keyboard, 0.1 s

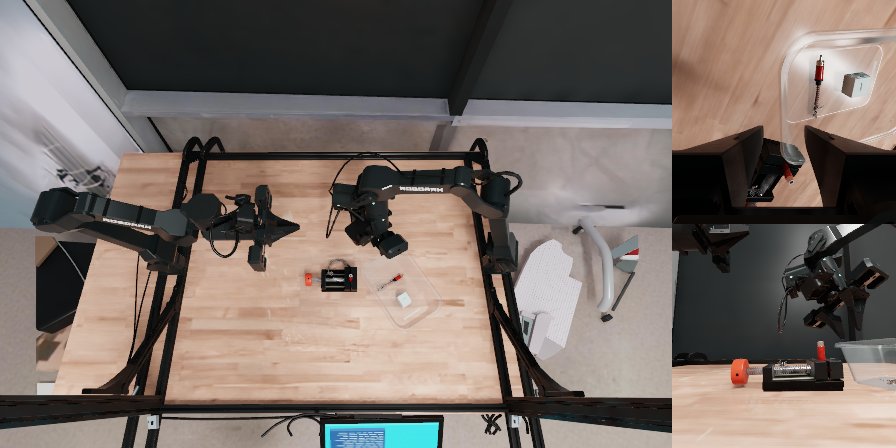R 117 937 362, 11 93 -36, 48 -37 -80, 34. Camera 1028, 0 91 42, 100 0 0

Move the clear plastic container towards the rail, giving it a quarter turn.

> d1 f5 s2
